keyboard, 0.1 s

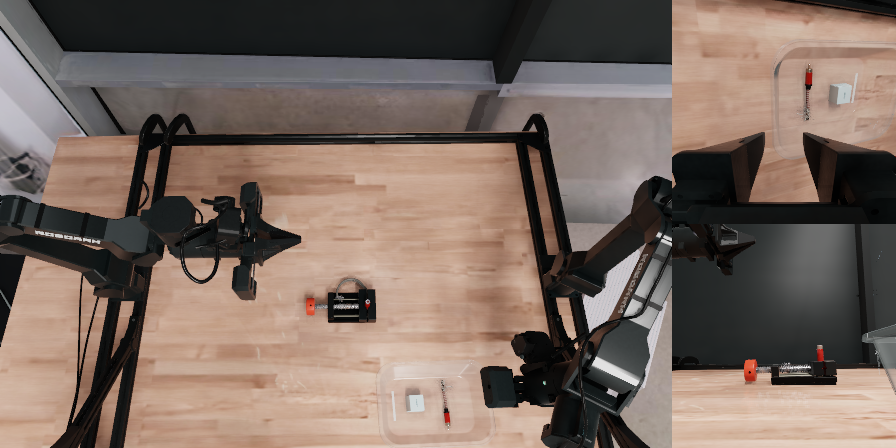R 294 898 81, -37 93 -1, -93 -37 -4, 34. Camera 1012, 0 91 41, 100 0 0

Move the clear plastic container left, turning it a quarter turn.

> r2 w1
